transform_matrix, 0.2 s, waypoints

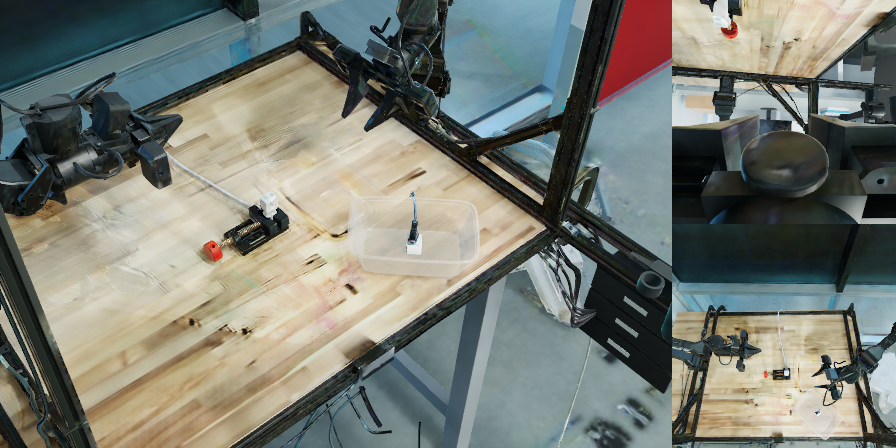R 290 135 232, 85 14 -51, -18 98 -3, 43. Camera 968 913 1035, -44 -55 -71, -78 63 0
matrix: -0.502 -0.178 0.847 0.290 -0.119 0.984 0.136 0.135 -0.857 -0.033 -0.515 0.232; gripper: 0.043

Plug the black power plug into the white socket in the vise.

matrix: -0.562 -0.217 0.798 0.277 -0.157 0.975 0.155 0.159 -0.812 -0.038 -0.583 0.222; gripper: 0.042
